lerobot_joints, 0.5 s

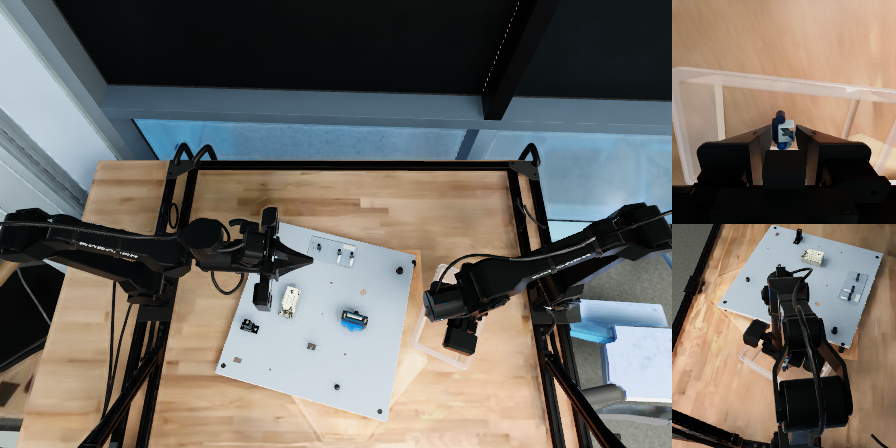R joints 15 83 48 -56 1 33, 211 56 61, -1 -1 -100, 30 95 -1, 23. Camera 470 309 1046, 2 -43 -90, -100 -2 -1
{"j1.pos": 15.1, "j2.pos": 82.7, "j3.pos": 48.5, "j4.pos": -56.5, "j5.pos": 0.6, "j6.pos": 32.8, "grip.pos": 28}

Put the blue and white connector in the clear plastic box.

{"j1.pos": 14.7, "j2.pos": 83.9, "j3.pos": 42.7, "j4.pos": -49.4, "j5.pos": 0.6, "j6.pos": 37.1, "grip.pos": 11}
